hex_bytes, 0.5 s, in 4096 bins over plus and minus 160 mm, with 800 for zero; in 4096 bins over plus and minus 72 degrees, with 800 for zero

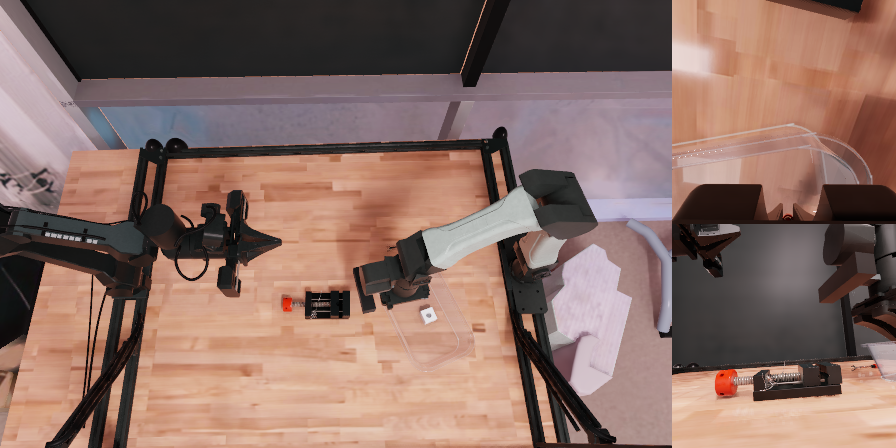R 187 1021 297, -1 100 0, -21 0 98, 8. Camera 1055, 1 91 41, 100 -1 0

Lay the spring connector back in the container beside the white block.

7AF7F95FC8067D97F5BAE
